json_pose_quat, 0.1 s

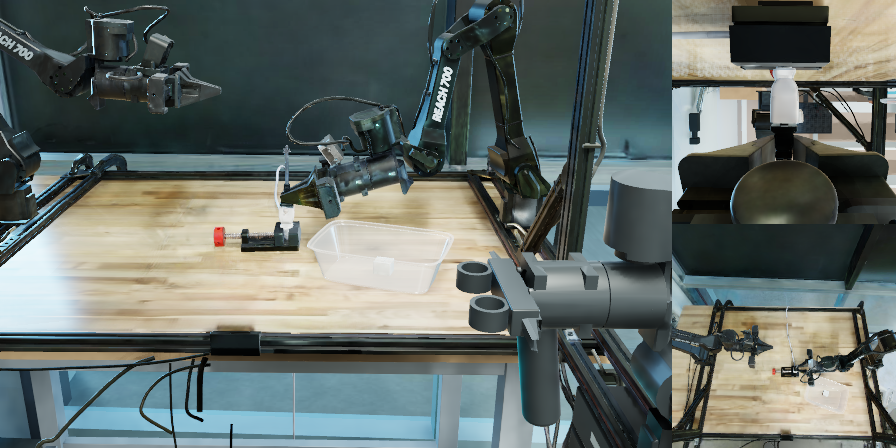R 415 54 93, 96 1 -27, -1 100 -1, 13. Camera 309 1209 463, 2 -94 -34, -100 -2 0
{"arm": {"position": [0.415, 0.054, 0.093], "rotation": [0.604, -0.007, 0.797, 0.002], "gripper": 0.013}}

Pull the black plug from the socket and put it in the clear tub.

{"arm": {"position": [0.415, 0.054, 0.097], "rotation": [0.607, -0.007, 0.794, 0.003], "gripper": 0.000}}
